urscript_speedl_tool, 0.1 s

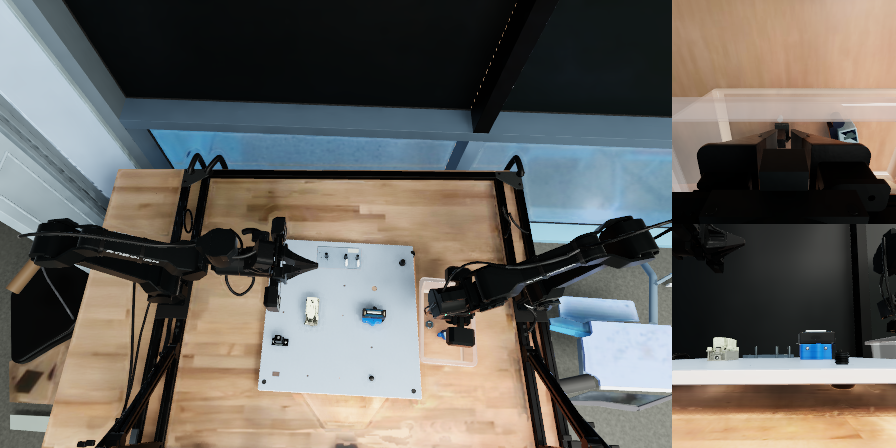R 284 1056 247, -13 99 2, -9 1 -100, 11. Camera 1079, 0 91 42, 100 0 0

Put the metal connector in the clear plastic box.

speedl(in_tool([0.003, 0.001, 0.000, 0.00, -0.03, 0.02]), a=5)
rq_move(180)
